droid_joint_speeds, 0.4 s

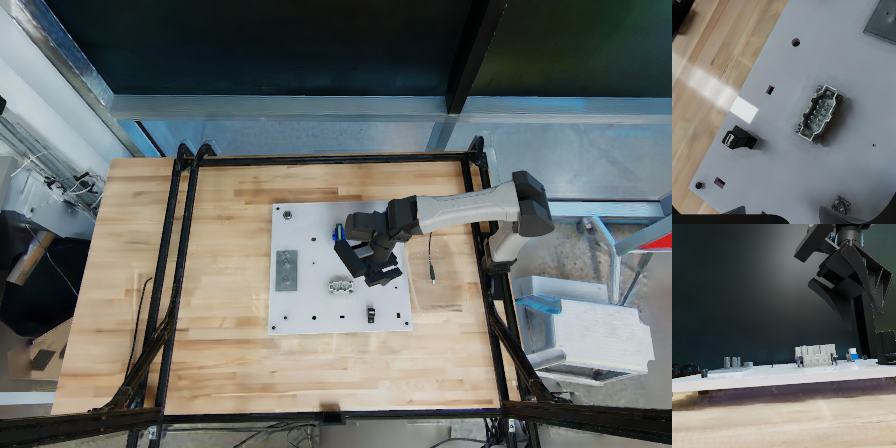R joints 0 97 77 -53 -22 -25, 333 44 110, 27 38 -89, 49 -85 -21, 64. Camera 439 317 1078, 0 -39 -92, -100 2 -1

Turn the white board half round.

[0.01, 0.26, 0.33, -0.21, -0.16, -0.73, 0.02]
